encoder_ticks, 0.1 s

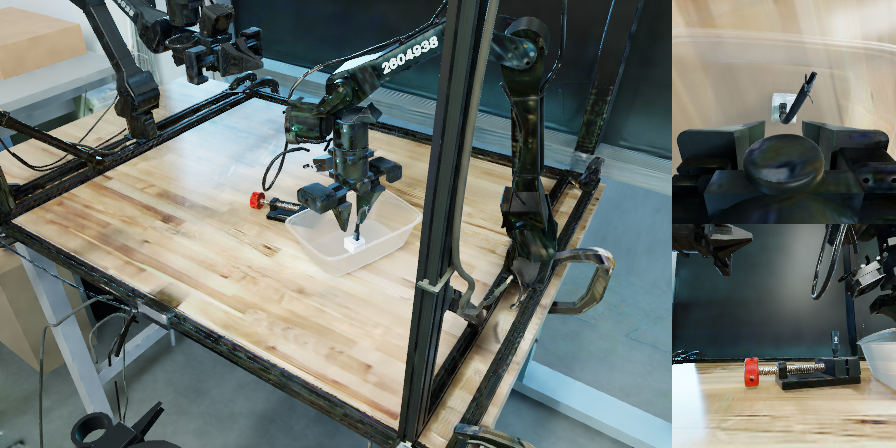R joints 13 102 69 -60 -3 30, 289 75 56, -6 4 -100, 29 96 2, 35. Camera -108 737 601, 44 -68 -58, -84 -55 0
2194,3212,2829,1370,2019,2384,35

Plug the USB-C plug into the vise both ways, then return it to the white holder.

2186,3200,2942,1248,2019,2375,40
